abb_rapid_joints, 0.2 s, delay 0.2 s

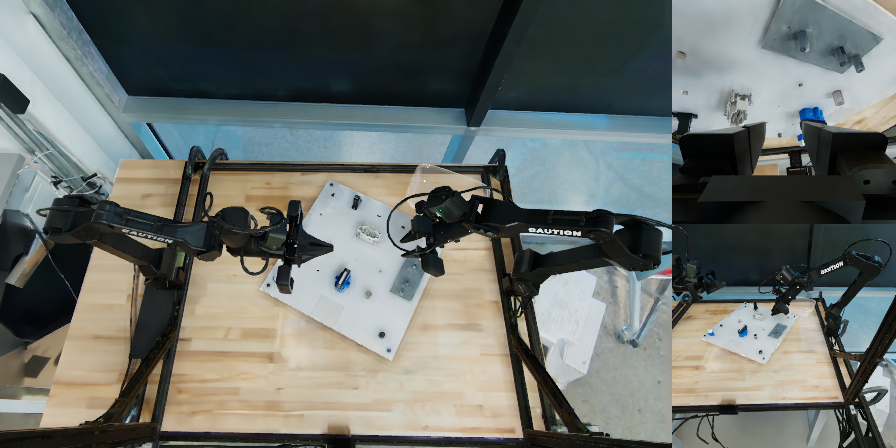R joints -22 67 36 -19 -19 -13, 305 -61 118, 68 7 -73, 0 100 10, 35. Camera 472 307 1023, 1 -43 -90, -100 -2 0
MoveAbsJ [-21.6,67.3,36.0,-18.9,-18.8,-12.8], vmax, fine, tool0;
g_MoveTo 35.3;

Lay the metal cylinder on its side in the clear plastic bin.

MoveAbsJ [1.4,77.5,34.4,2.7,-3.3,-1.3], vmax, fine, tool0;
g_MoveTo 35.7;
